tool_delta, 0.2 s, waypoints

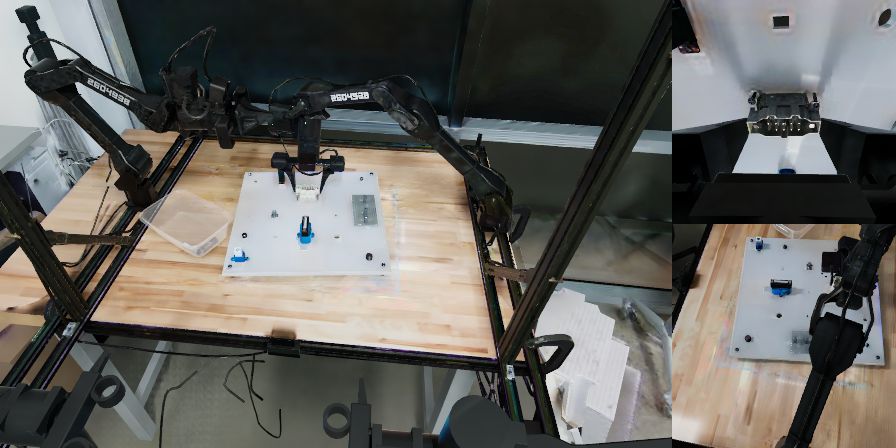R -73 697 890, -6 96 -26, 100 5 -2, 64. Camera 760, 0 68 73, 100 0 0

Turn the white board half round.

R501493500504500502460
